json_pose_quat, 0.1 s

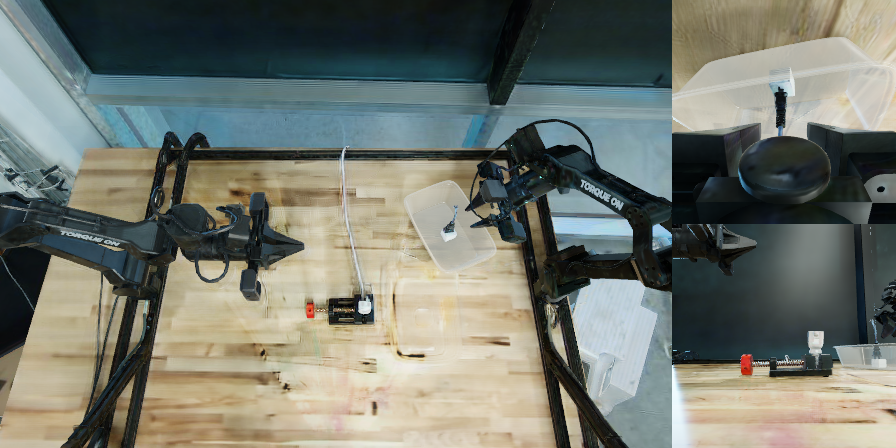R 173 -146 94, 62 11 -78, -17 99 1, 39. Camera 458 309 999, 2 -43 -90, -100 -2 -2
{"arm": {"position": [0.173, -0.146, 0.094], "rotation": [0.332, -0.080, 0.939, 0.031], "gripper": 0.039}}

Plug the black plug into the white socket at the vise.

{"arm": {"position": [0.176, -0.145, 0.088], "rotation": [0.333, -0.078, 0.939, 0.032], "gripper": 0.038}}
